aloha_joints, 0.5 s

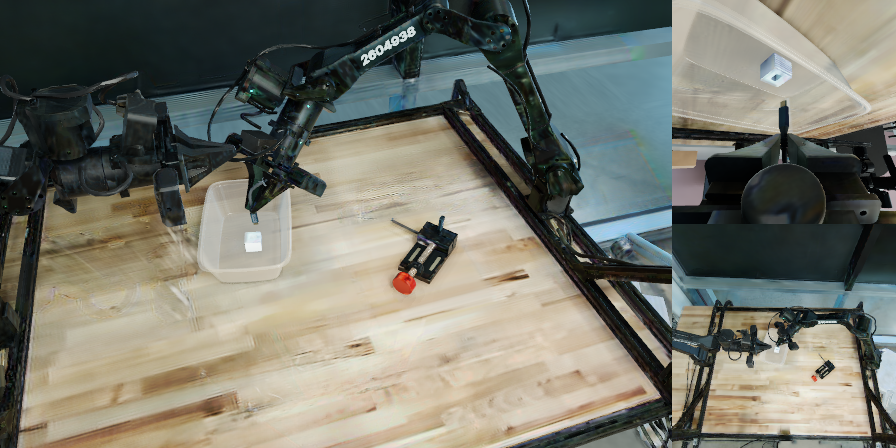R joints -21 122 88 -23 -37 -40, 510 -84 98, 62 41 -67, -52 86 5, 8. Camera 567 582 700, -20 -68 -70, -96 29 -1
[-0.363, 2.121, 1.528, -0.402, -0.644, -0.690, 0.09]

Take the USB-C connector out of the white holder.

[-0.418, 1.900, 1.413, -0.736, -0.503, -0.066, 0.00]
